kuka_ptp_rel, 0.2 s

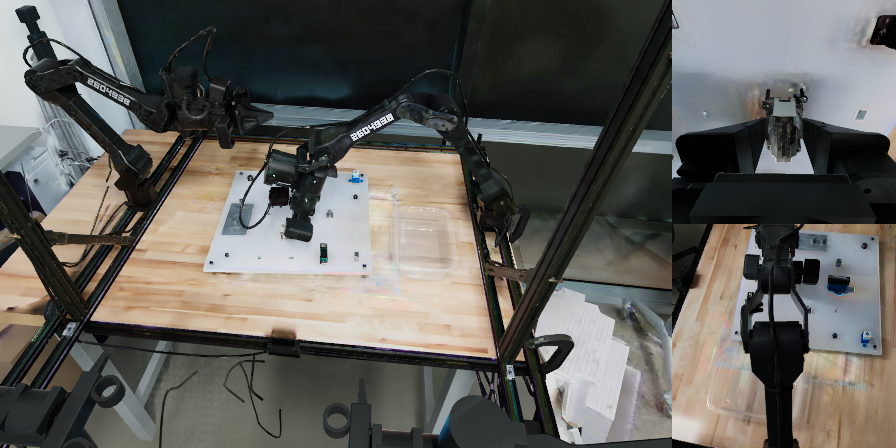R joints 12 127 97 -42 2 6, 486 93 48, 31 3 -95, -9 100 0, 31. Camera 308 821 760, 8 -73 -68, -99 -11 0

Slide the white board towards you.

PTP_REL {A1 0.30, A2 -1.80, A3 -2.89, A4 1.01, A5 0.13, A6 0.27}
GRIP(0.0)
